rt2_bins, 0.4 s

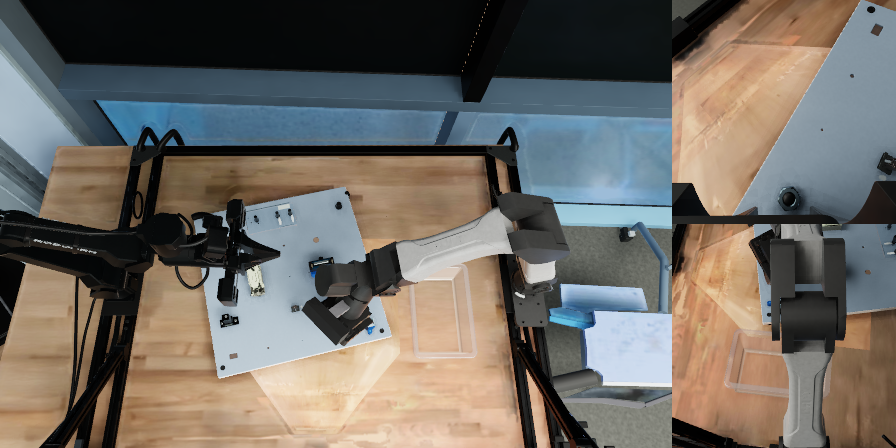R 420 104 58, 39 44 -81, 70 -71 -5, 45. Camera 448 298 1073, -1 -39 -92, -100 0 1

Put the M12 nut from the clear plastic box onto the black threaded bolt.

0 117 120 159 128 128 129 102
